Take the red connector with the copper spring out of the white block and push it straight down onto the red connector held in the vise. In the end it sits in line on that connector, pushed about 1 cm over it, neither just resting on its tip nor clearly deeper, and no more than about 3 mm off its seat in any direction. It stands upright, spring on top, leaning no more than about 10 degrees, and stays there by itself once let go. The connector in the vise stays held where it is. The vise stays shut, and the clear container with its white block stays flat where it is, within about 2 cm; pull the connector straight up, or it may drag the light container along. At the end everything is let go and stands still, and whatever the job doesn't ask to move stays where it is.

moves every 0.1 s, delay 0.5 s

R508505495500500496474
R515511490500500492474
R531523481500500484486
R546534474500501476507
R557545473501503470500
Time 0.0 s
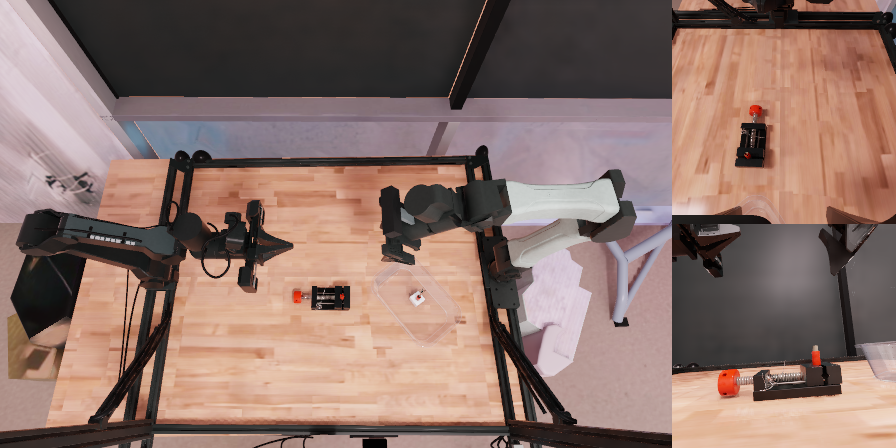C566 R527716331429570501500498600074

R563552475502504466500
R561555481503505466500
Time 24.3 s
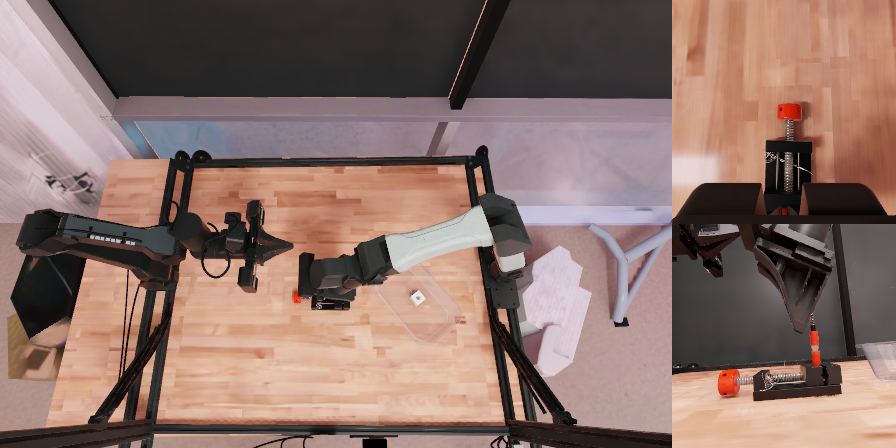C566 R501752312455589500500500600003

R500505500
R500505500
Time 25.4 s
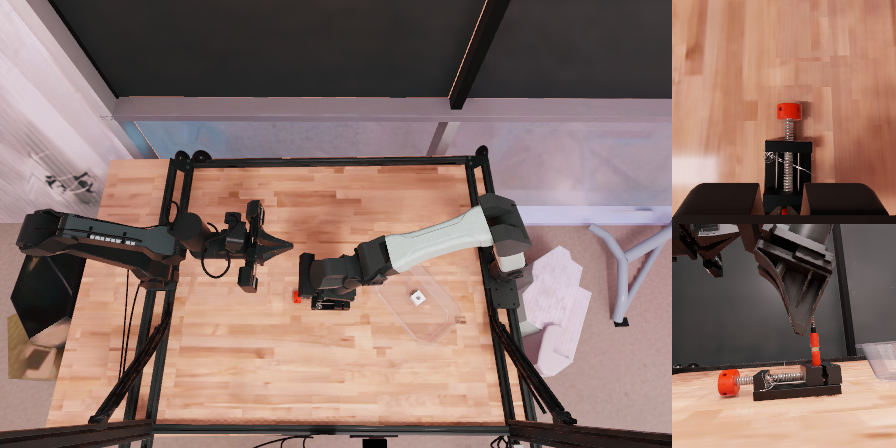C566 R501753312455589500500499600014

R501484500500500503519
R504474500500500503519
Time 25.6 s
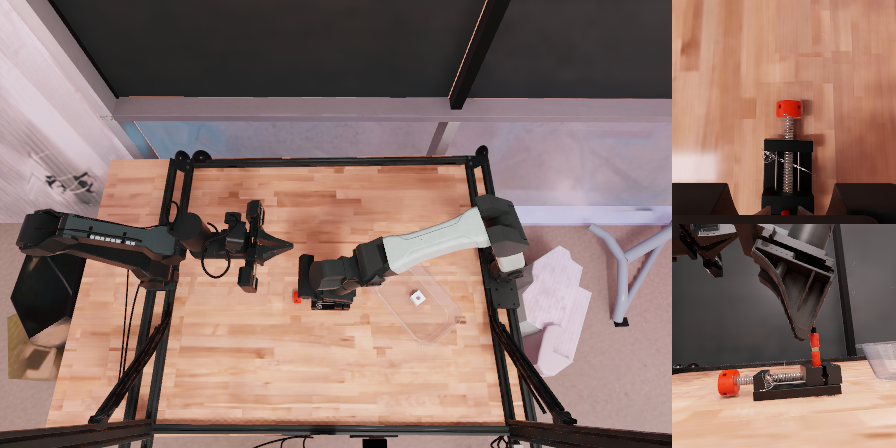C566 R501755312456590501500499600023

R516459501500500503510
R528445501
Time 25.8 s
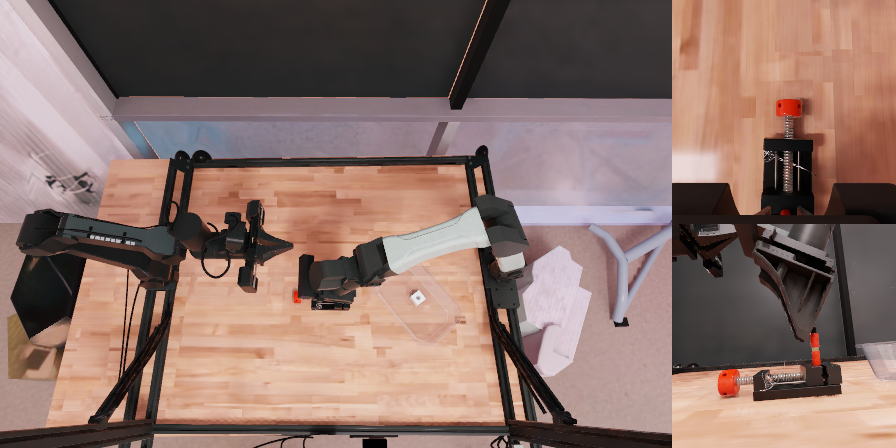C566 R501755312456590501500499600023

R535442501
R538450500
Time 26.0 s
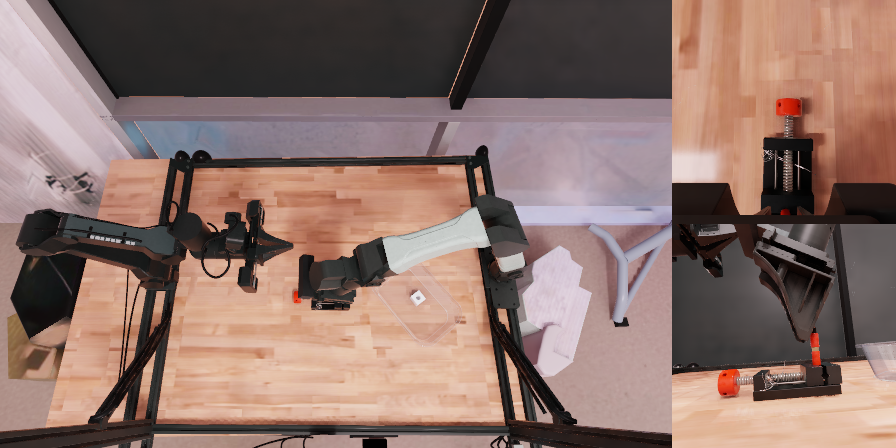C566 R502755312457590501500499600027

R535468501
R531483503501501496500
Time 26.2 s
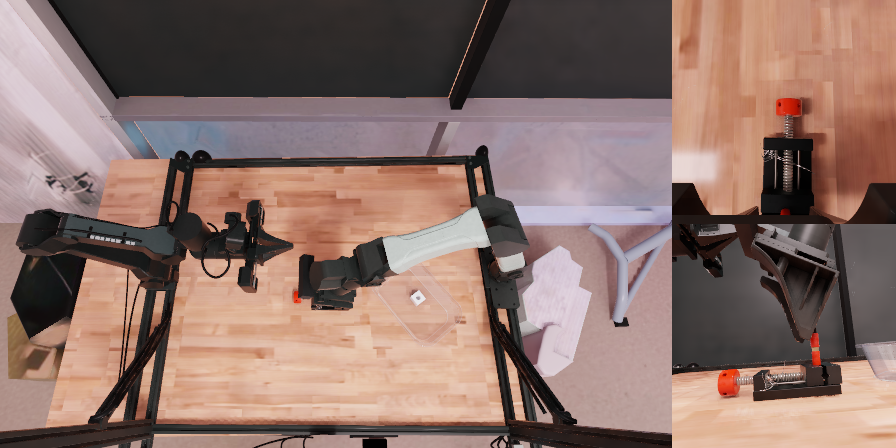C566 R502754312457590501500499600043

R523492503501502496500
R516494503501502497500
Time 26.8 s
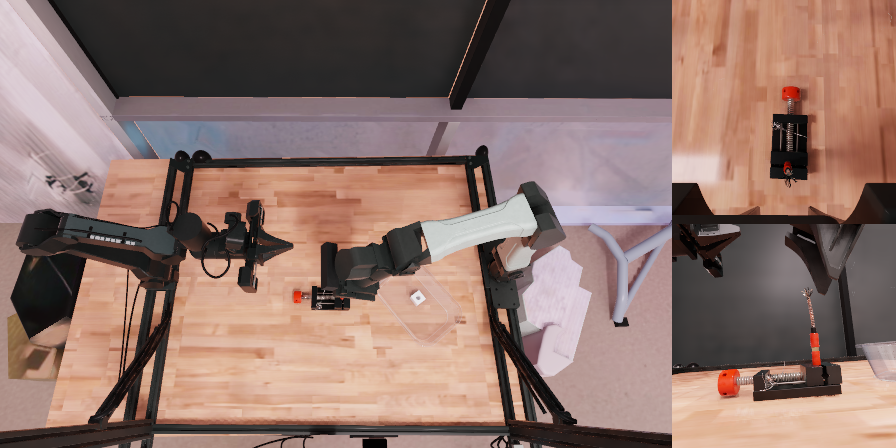C566 R512737312453588499498500600042

R506490501
R504493501
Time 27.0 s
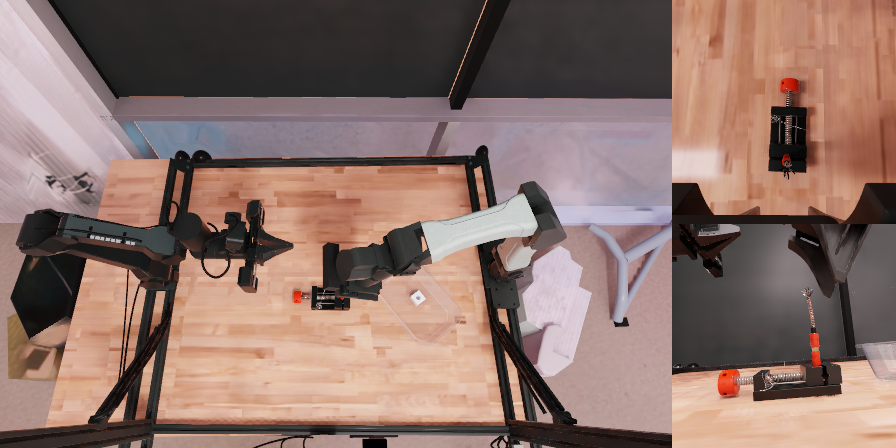C566 R514738312455589499498500600042

R502498502
hold
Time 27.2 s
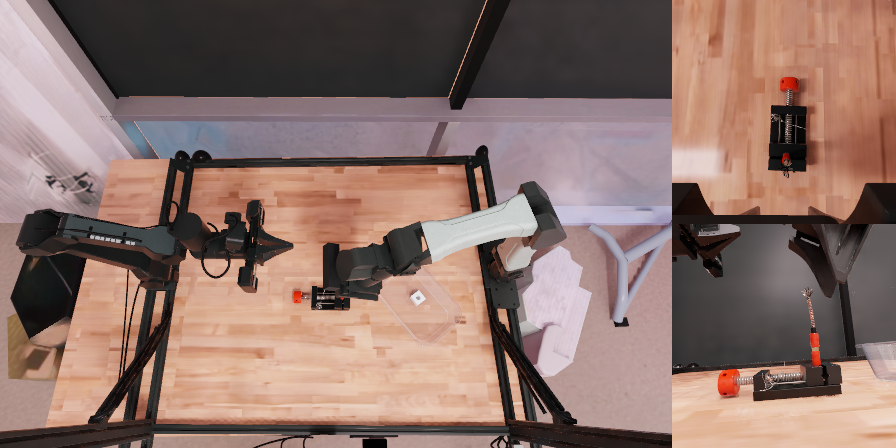C566 R514738312455589499498500600042

hold
hold
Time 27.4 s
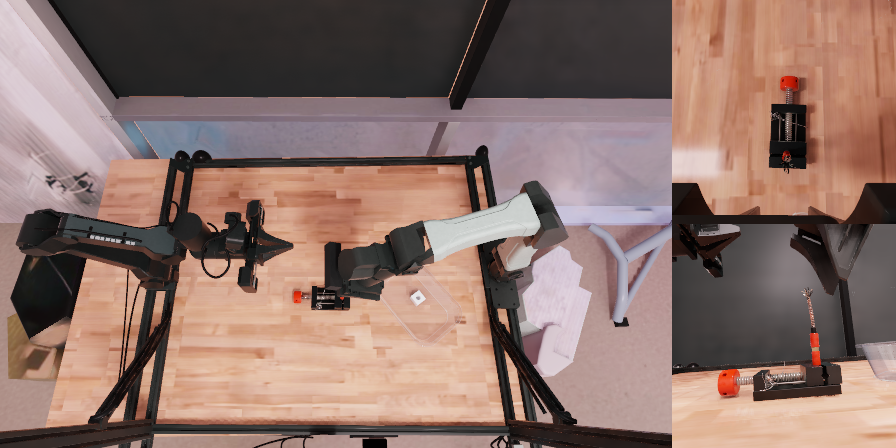C566 R515736312455589499499500600042

hold
hold
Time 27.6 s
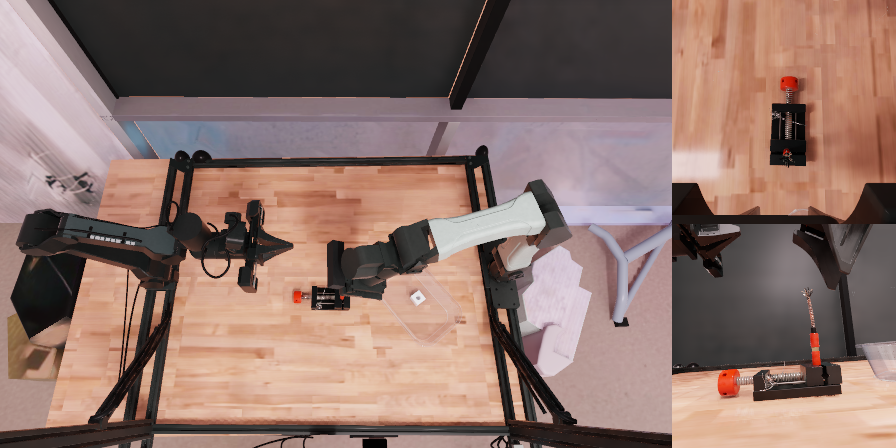C566 R516735312454589500499500600042

hold
hold
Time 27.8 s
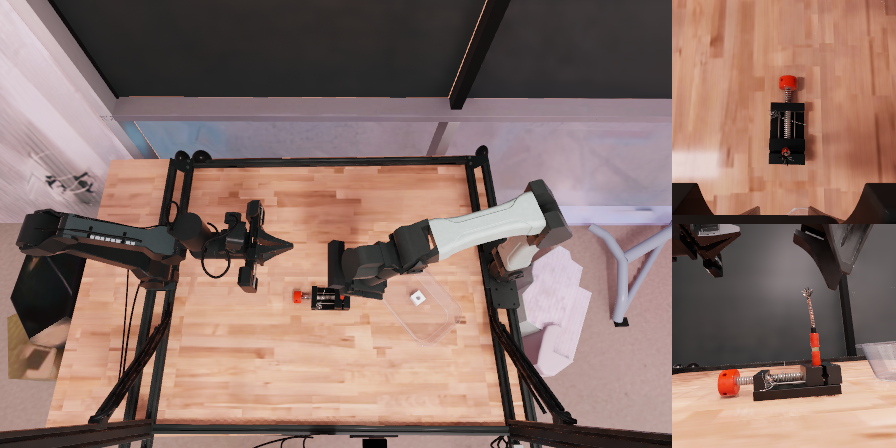C566 R516735312454589500500500600042

hold
hold
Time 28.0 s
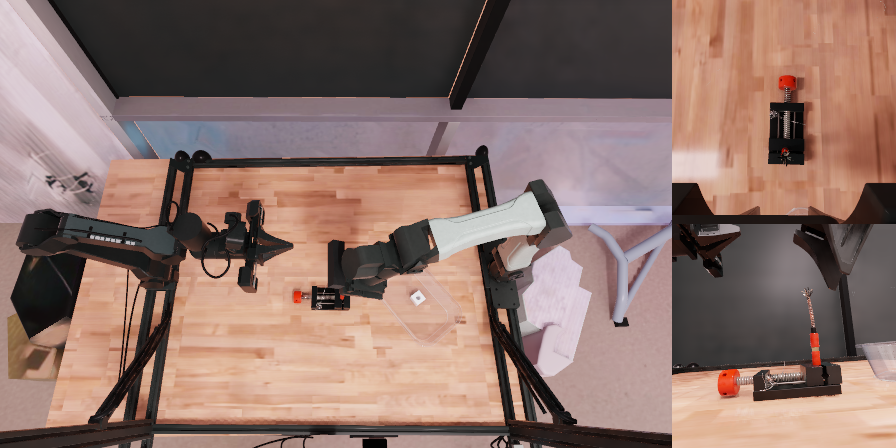C566 R516735312454589500500500600042

hold
hold
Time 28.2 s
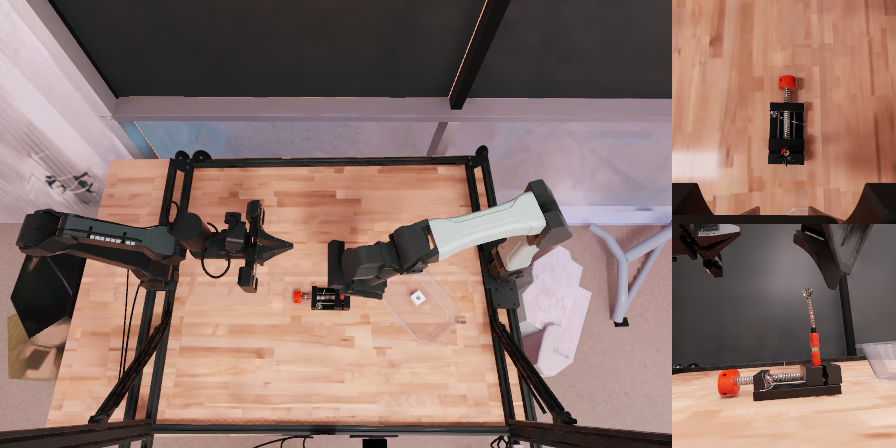C566 R516735312454589500500500600042

hold
hold
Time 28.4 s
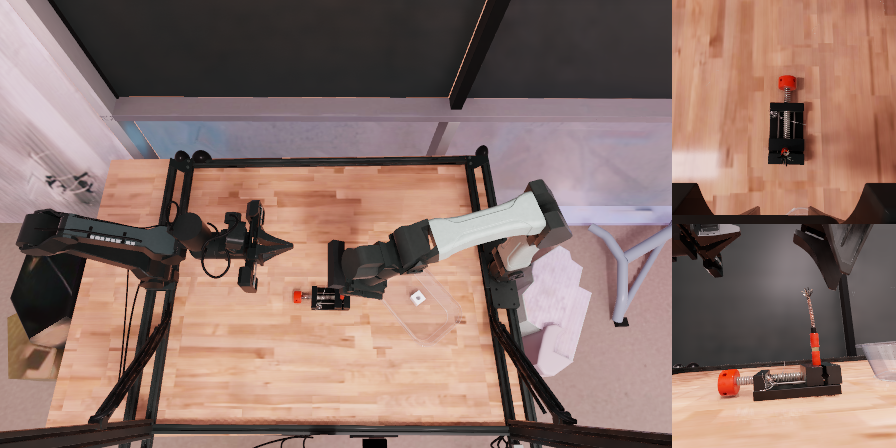C566 R516735312454589500500500600042

hold
hold
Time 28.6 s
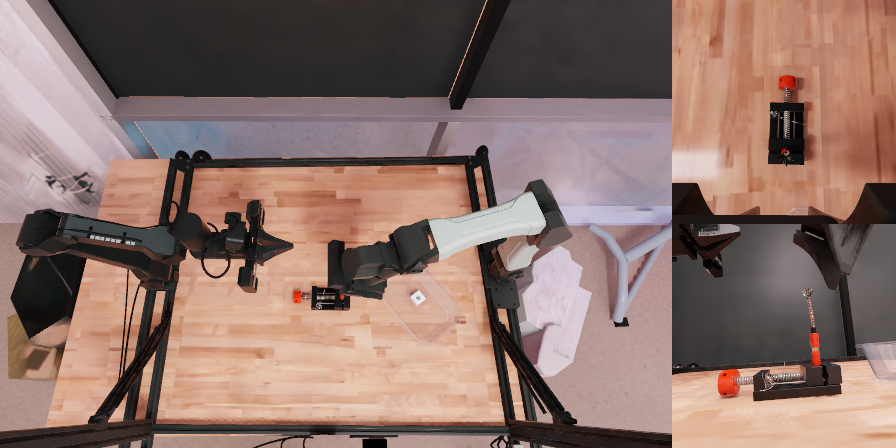C566 R516735312454589500500500600042

hold
hold
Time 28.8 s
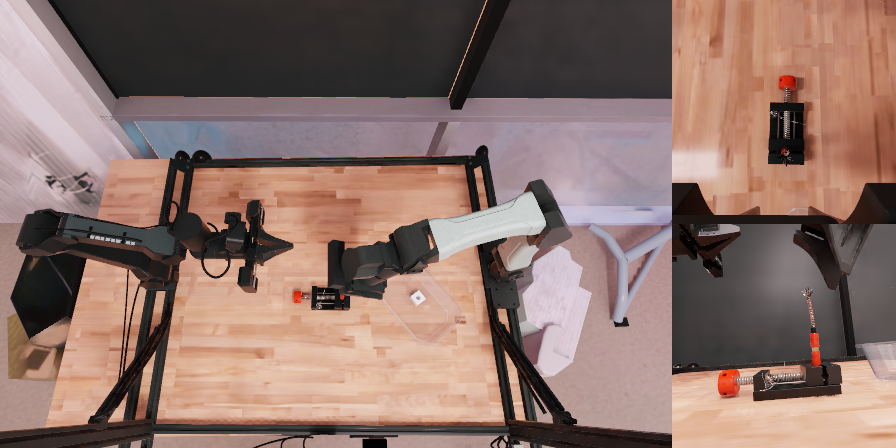C566 R516735312454589500500500600042

hold
hold
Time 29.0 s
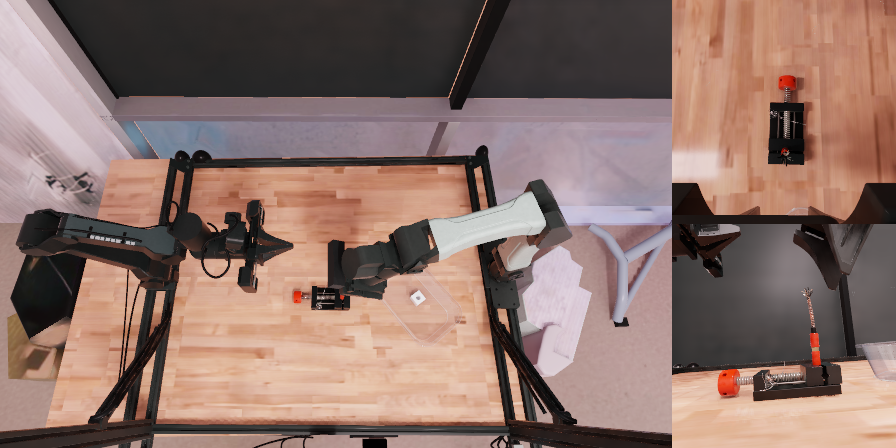C566 R516735312454589500500500600042

done
